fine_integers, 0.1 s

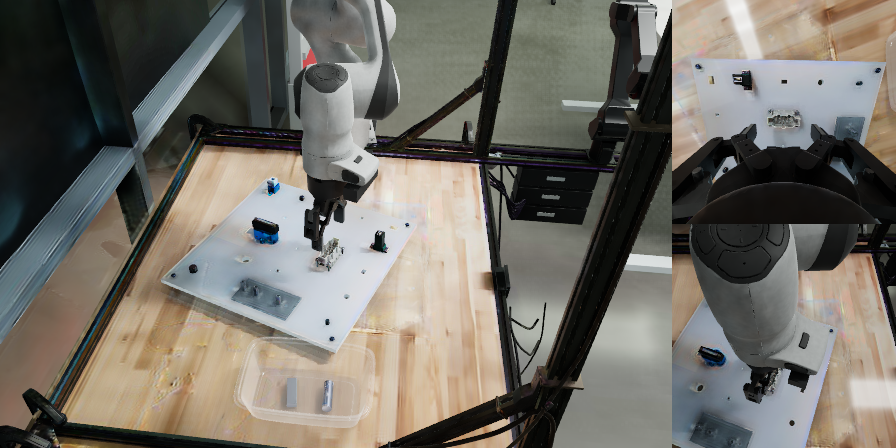R 474 31 104, -2 0 -100, 94 -33 -2, 85. Camera 1344 152 843, -77 -9 -63, -12 99 0
47418,3131,10380,-25522,-18122,176,8499

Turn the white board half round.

47098,3081,10461,-25665,-18058,65,8500
